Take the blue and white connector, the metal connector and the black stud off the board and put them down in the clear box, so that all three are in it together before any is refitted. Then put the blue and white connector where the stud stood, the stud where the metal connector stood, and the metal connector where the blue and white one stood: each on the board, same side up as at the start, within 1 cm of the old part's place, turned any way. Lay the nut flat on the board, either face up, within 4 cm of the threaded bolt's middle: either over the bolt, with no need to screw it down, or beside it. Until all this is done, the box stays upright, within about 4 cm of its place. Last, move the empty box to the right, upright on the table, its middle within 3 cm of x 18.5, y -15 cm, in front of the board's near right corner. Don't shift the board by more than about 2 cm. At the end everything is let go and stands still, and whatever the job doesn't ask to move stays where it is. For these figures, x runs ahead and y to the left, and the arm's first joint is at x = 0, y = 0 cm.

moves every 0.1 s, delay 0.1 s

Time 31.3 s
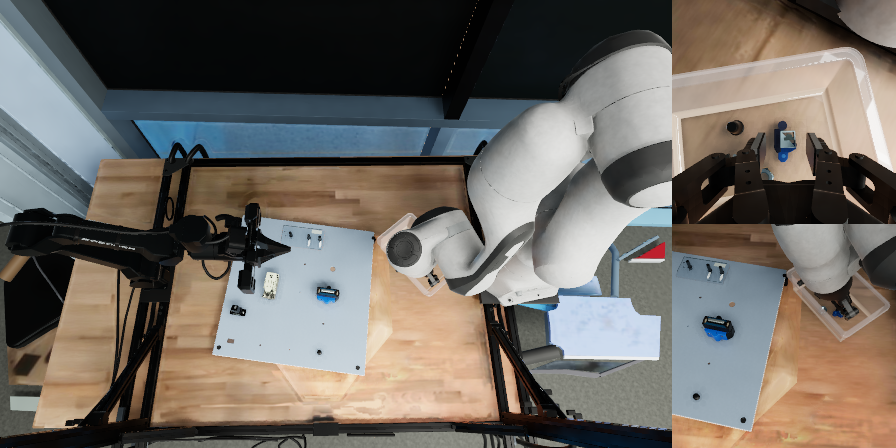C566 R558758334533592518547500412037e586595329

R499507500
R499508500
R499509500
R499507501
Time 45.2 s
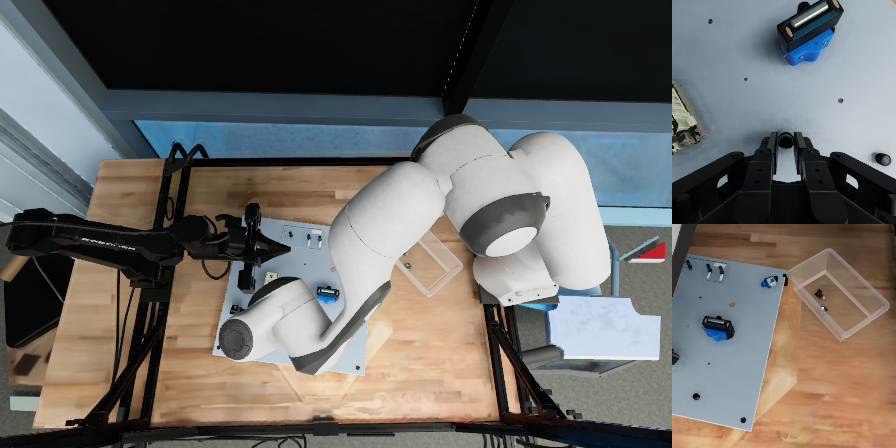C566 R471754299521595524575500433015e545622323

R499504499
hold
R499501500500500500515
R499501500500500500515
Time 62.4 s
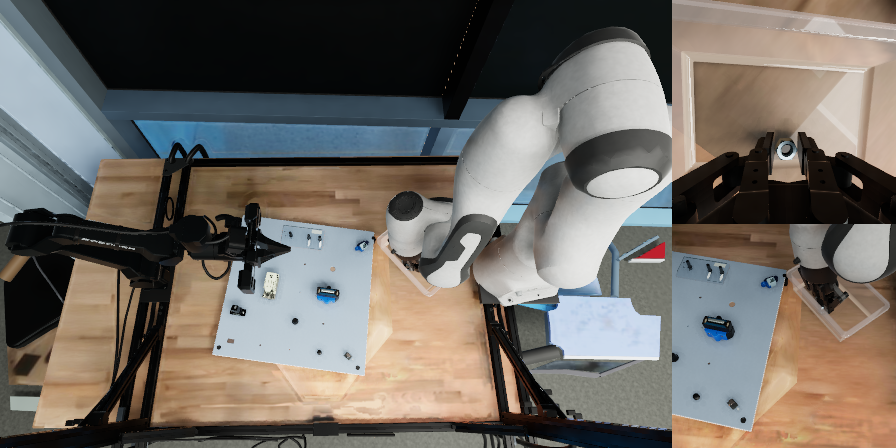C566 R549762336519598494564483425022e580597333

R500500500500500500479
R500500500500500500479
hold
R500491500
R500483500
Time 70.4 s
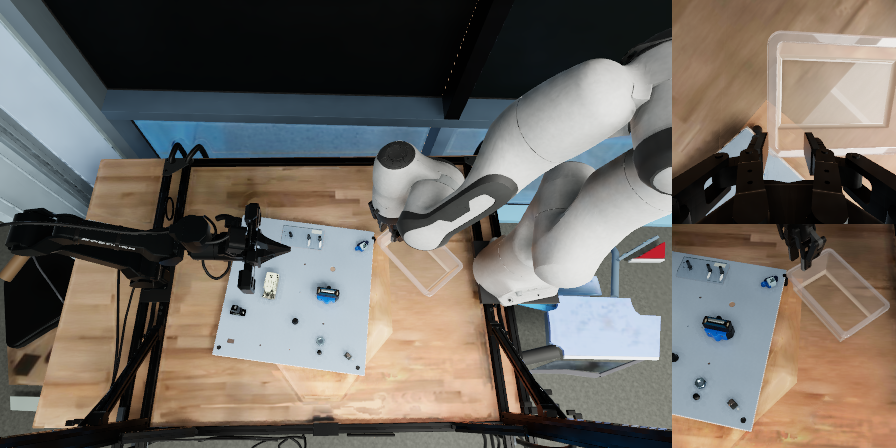C566 R534742352508599492563489423033e601593331

R505500507
R505500507499501500500
R506500509
R505500507
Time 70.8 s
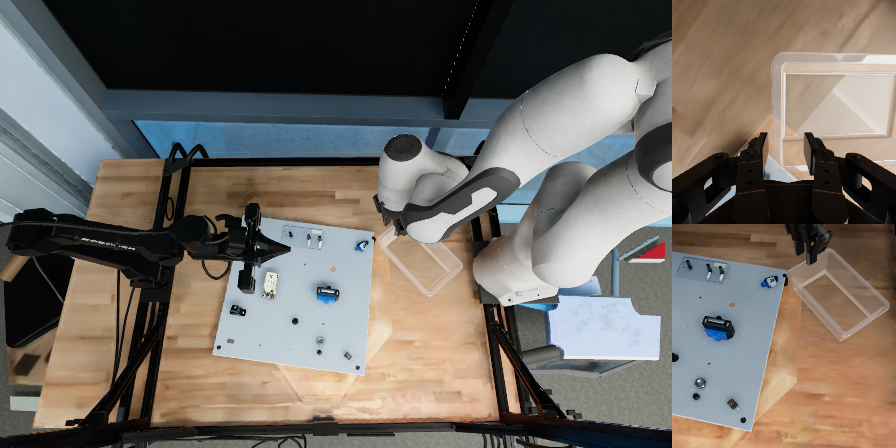C566 R537742356508599492562489422033e602593331

R504500505
R504500506500500501500
R505500507
R504500504
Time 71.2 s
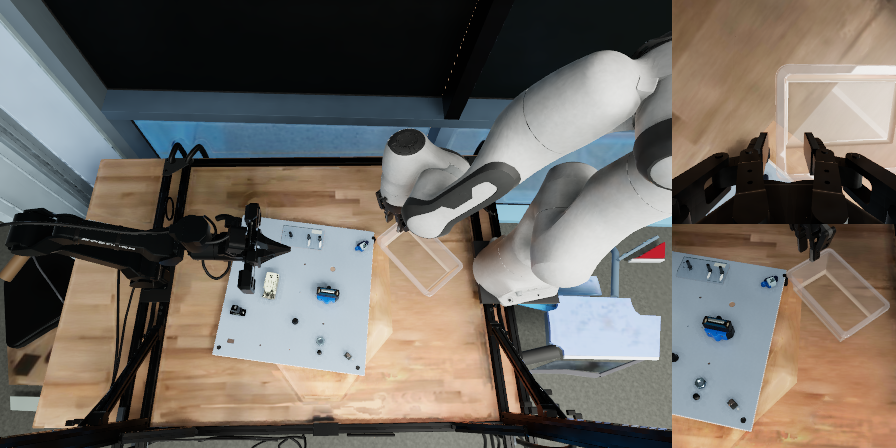C566 R538743358507599491562489422033e603593332

R501500502
hold
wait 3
R500509500
R501517500
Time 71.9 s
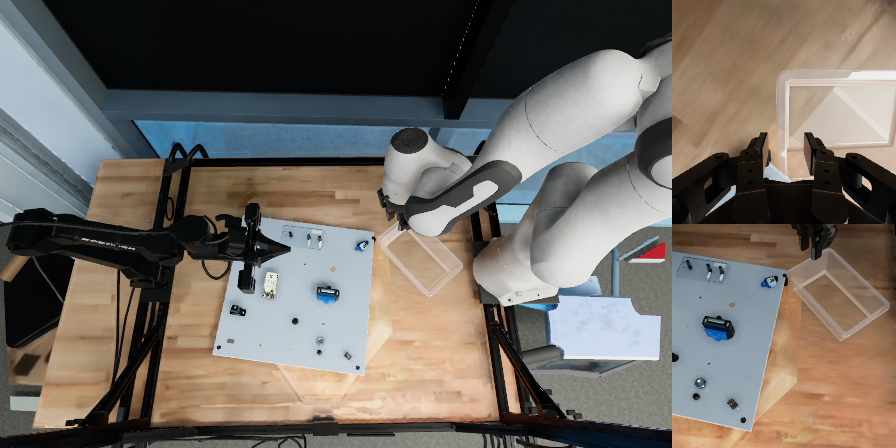C566 R539743359507599491562489422033e602593332

R500521500
R499516500
R498510500
R499506499
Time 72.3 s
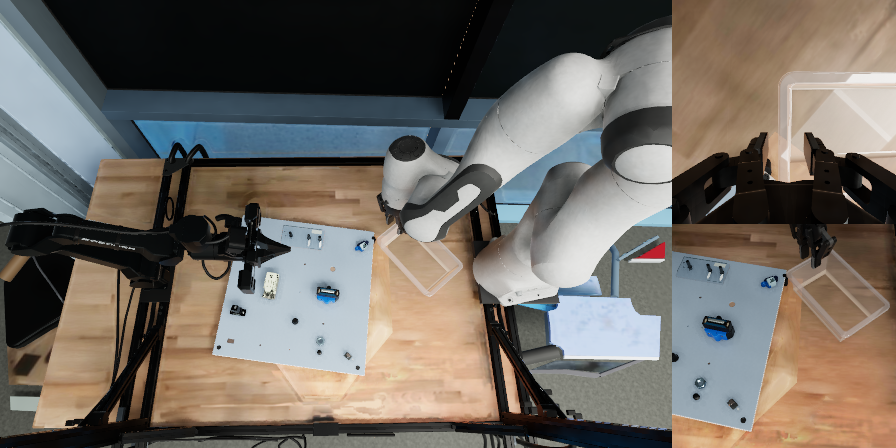C566 R539749359507599492562489422033e594594335

R499506499
R499506499
R499508500
R499508500
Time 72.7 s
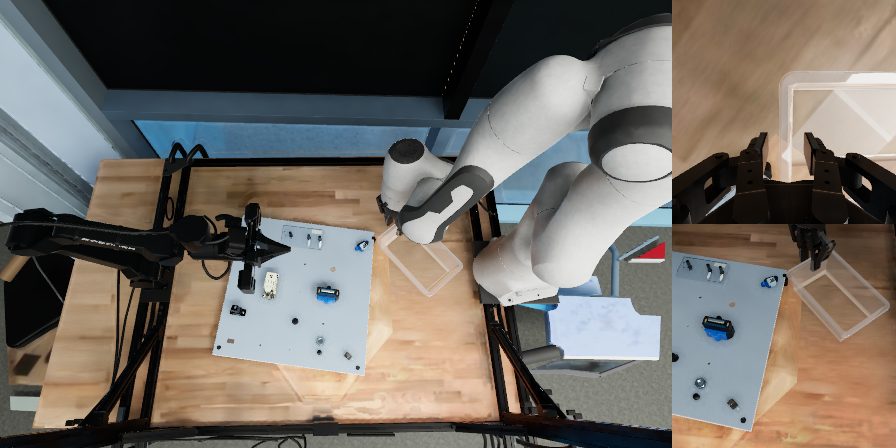C566 R539752359507599491562489422033e591594336

R499507499
R499504499500501500467
R499502499500501500467
R499500499500500500470
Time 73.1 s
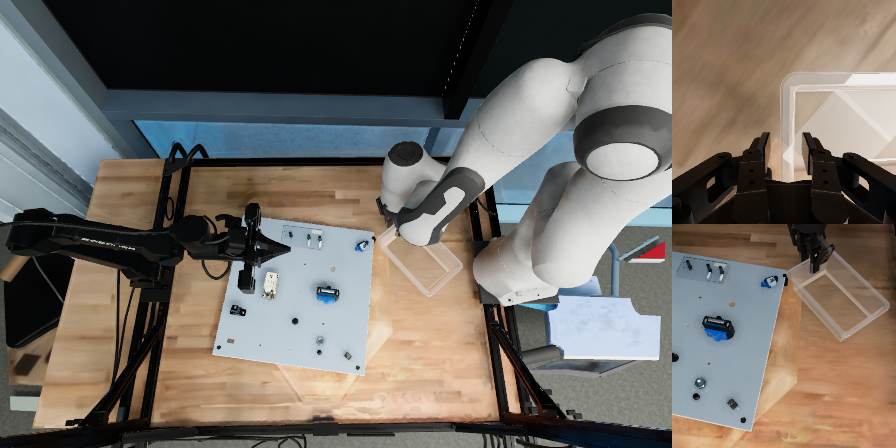C566 R539754359507599492561489422025e587595337

R500500499500500500480
R500500499500500500488
R500500499500500500488
R500492499500500500488
R500483499
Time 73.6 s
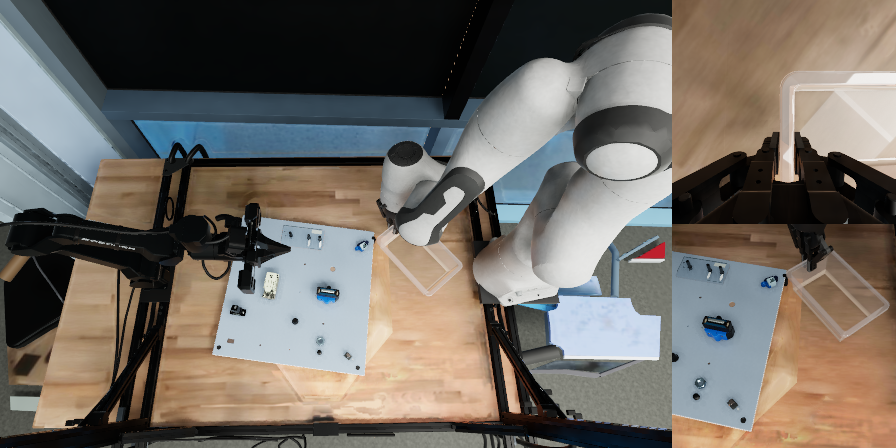C566 R539754359507599492561489422012e589595337

R508480510500507500490
R516484522500514500490
R521494530500516500490
R519498528501515500490
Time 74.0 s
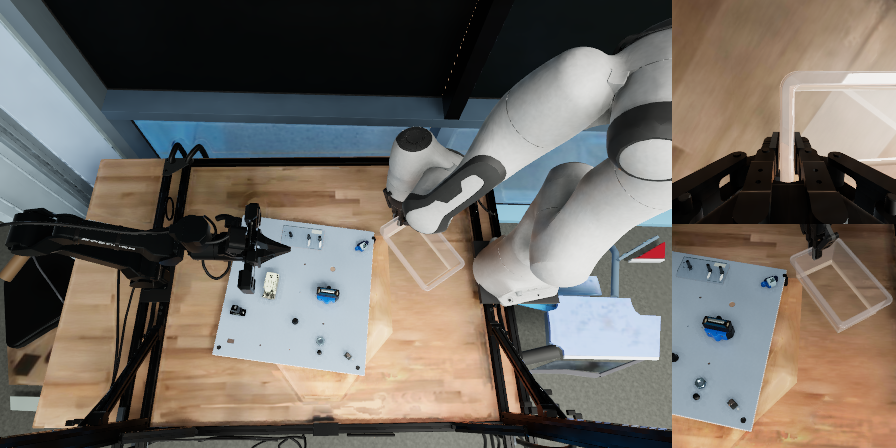C566 R542748363506599491553489416013e597593335

R518500527501514500490
R518500528501515500490
R519500529500515500490
R518500528500515500490
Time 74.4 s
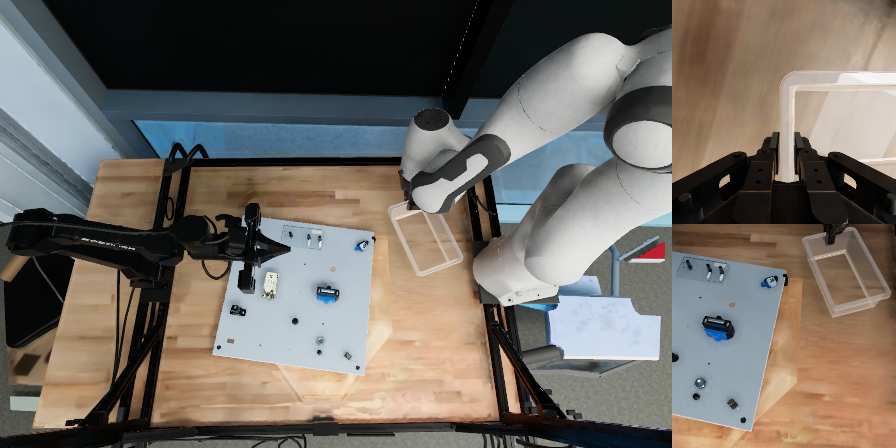C566 R551748376503599490529490405013e600593338

R517501528500515500490
R515502525500513500490
R510501517500508500490
R508504513500507500490
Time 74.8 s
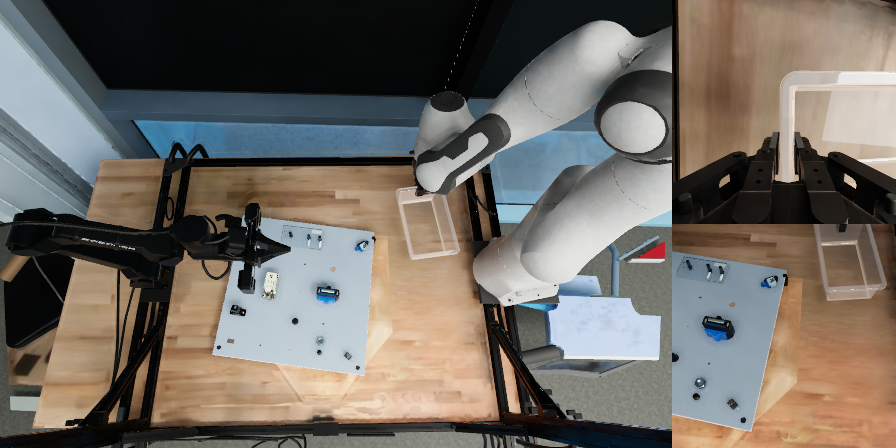C566 R558748385501599490511490401013e601594340

R507506511499507500490
R507508512499507500490
R505506511500505500490
R503503508500504500490
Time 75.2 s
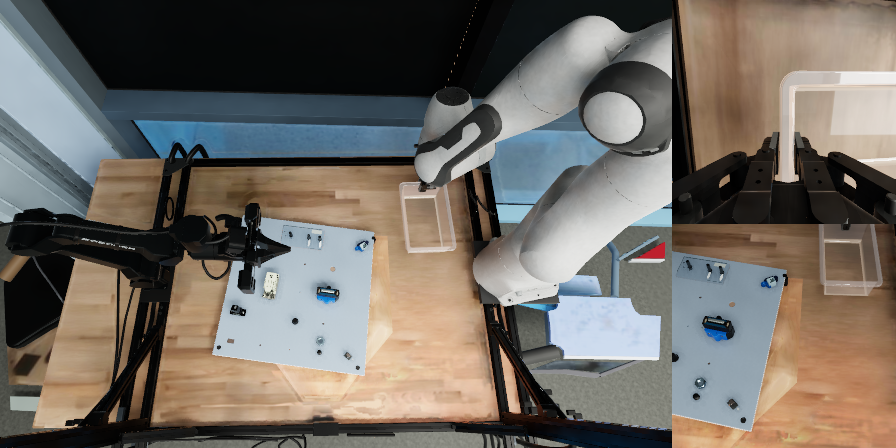C566 R562751390500599489500489401013e598594343

R503502505
R501504503
R500506501
R500508500
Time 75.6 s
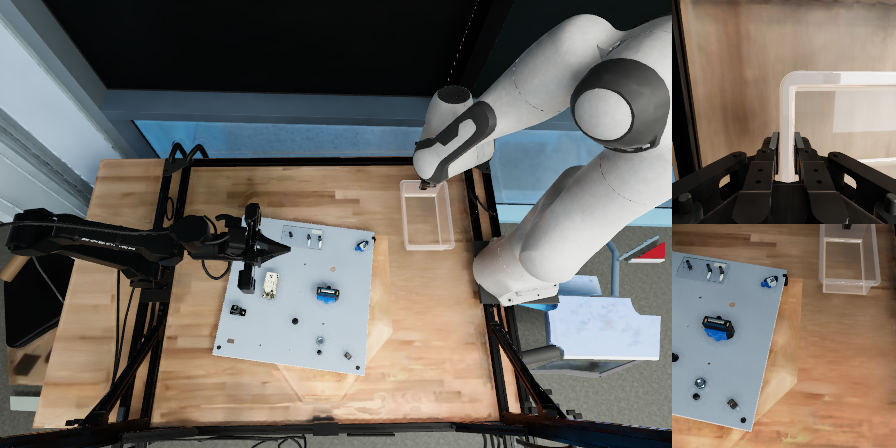C566 R562752392500599489497489401013e596595345

R499507501
R499504501
hold
R500500501501500501524
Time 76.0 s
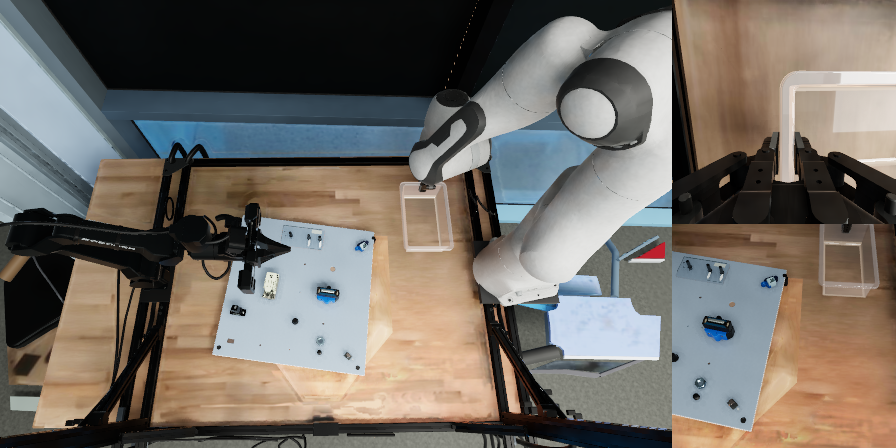C566 R563754392500599489497489401013e593596347

R500500500501500501524
R500500500500500500524
R500500499499500500515
R499499501500501500505
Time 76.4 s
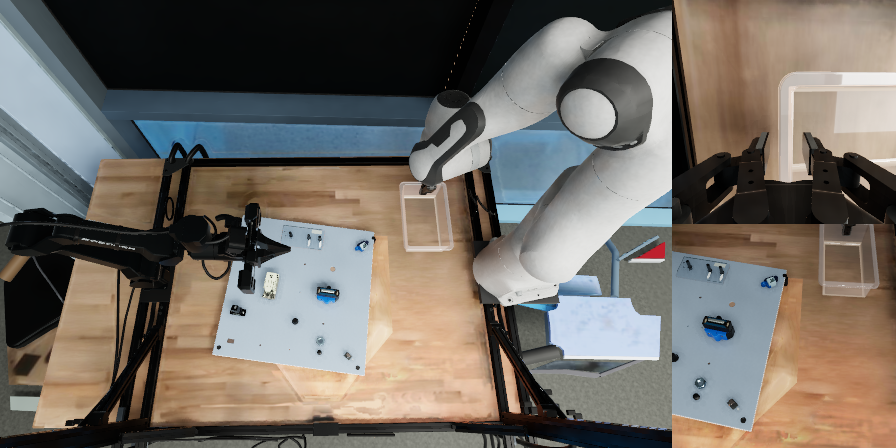C566 R563754392500599489497489401034e593596347

hold
hold
R501486501
R500472503
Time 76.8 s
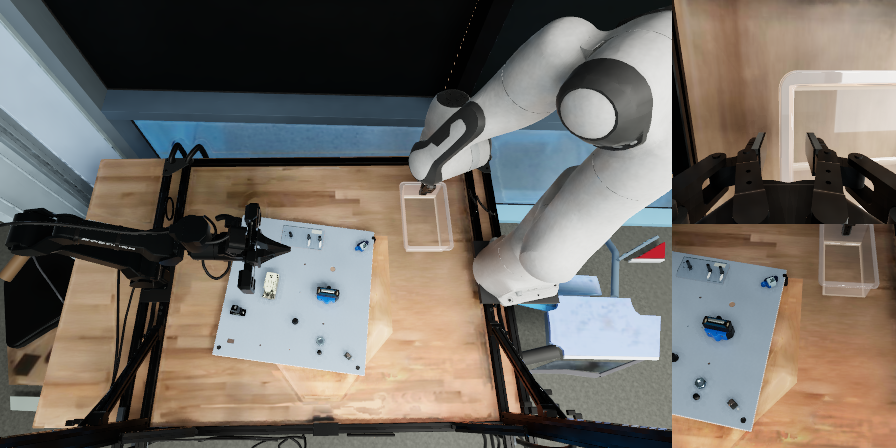C566 R562754392500599489497489401036e595596346

R501459503
R502459503
R502461504500500499540
R500461504500500499540
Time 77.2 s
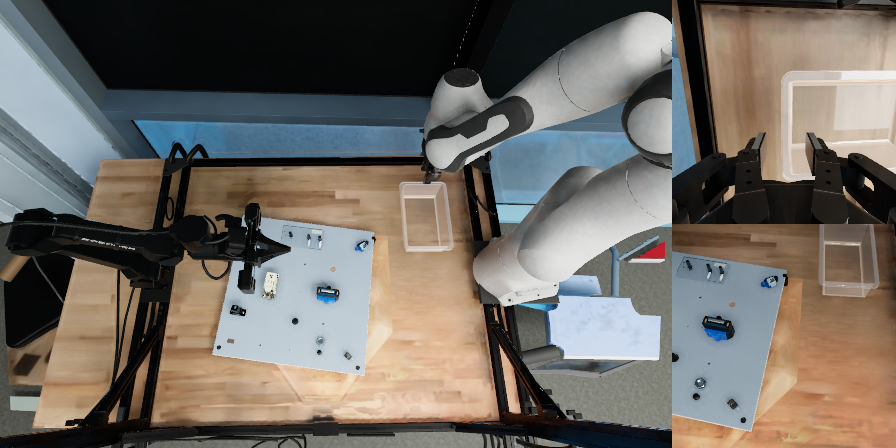C566 R563739394499599490497490401038e610593335

R500476502500500499540
R501493500500500500537
R501505499500500500528
R499502500500500500519
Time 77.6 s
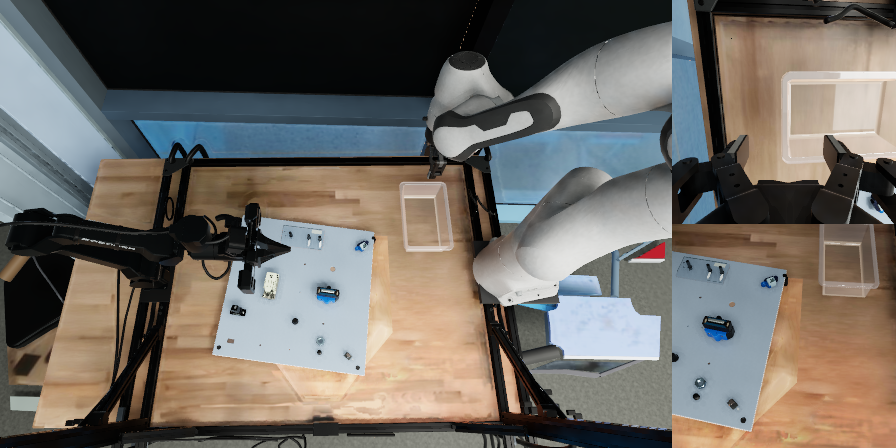C566 R563730394500599489497489401067e618593328

R499499501499500500510
hold
hold
hold
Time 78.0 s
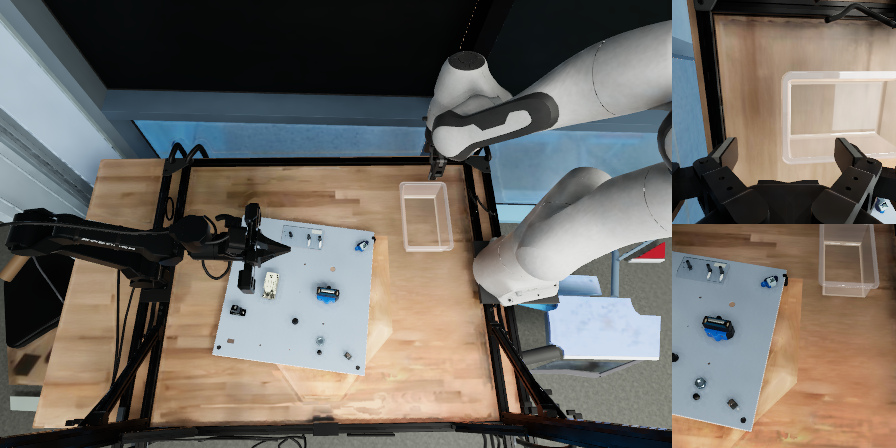C566 R563731394500599489497489401085e618593329

hold
hold
hold
hold
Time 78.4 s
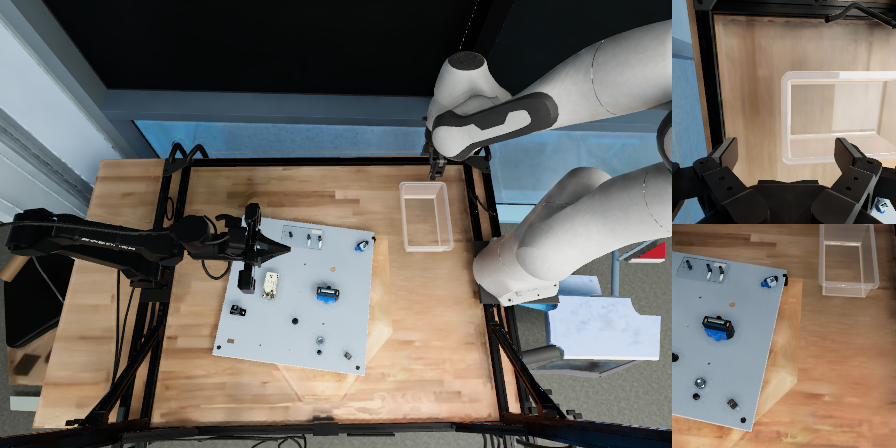C566 R563731394500599489497489401085e617593329

hold
hold
hold
hold
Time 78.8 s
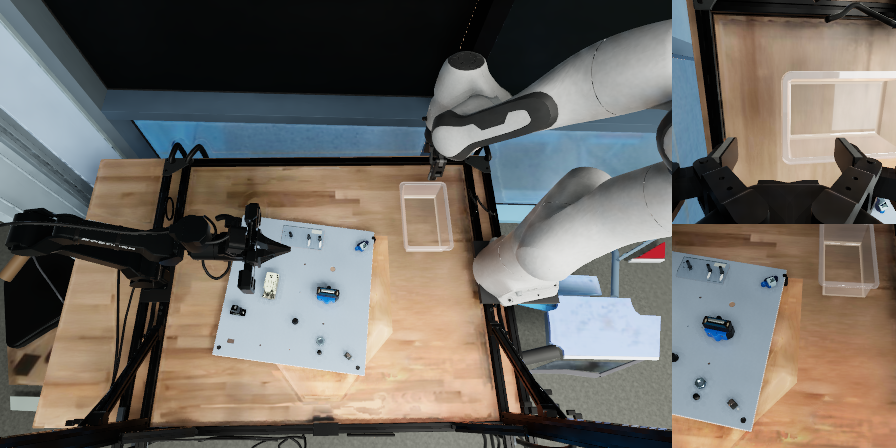C566 R563731394500599489497489401085e617593329

hold
hold
hold
hold
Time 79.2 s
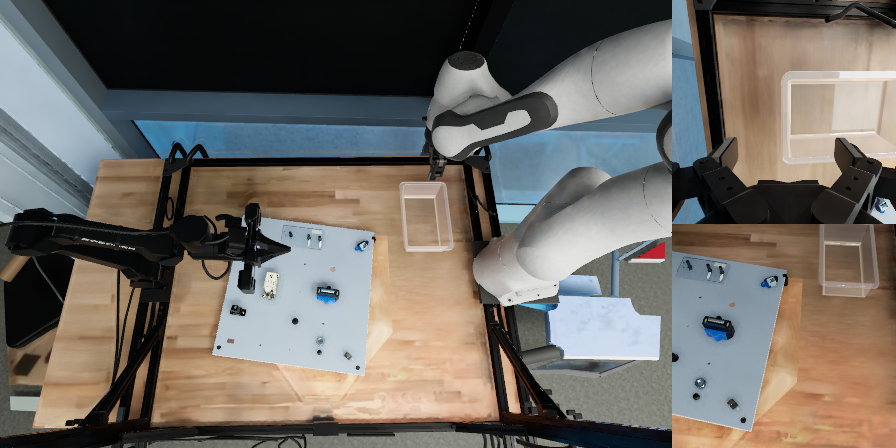C566 R563731394500599489497489401085e617593329

done
